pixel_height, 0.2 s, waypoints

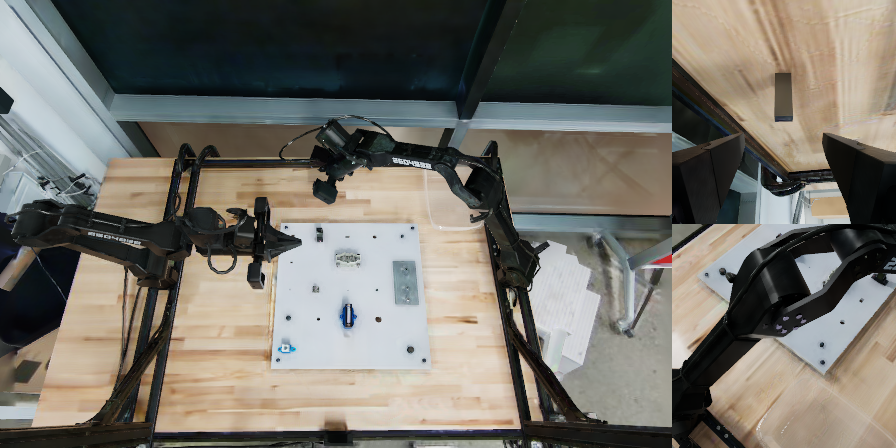R -43 930 581, -55 82 14, -27 -1 -96, 59. Camera 1010, 0 90 43, 100 0 0

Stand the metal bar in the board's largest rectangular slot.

R316182058500501500501
